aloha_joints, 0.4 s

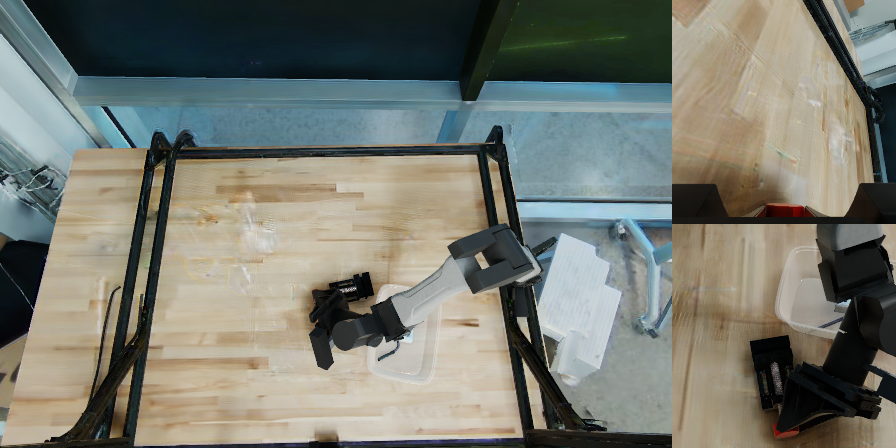R joints 22 123 65 19 40 -34, 480 53 25, 79 -38 -48, 17 -61 77, 31. Camera 446 319 1074, -1 -40 -92, -100 1 0
[0.379, 2.138, 1.128, 0.331, 0.702, -0.597, 0.42]

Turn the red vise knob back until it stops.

[0.390, 2.140, 1.135, 0.319, 0.731, -0.597, 0.58]
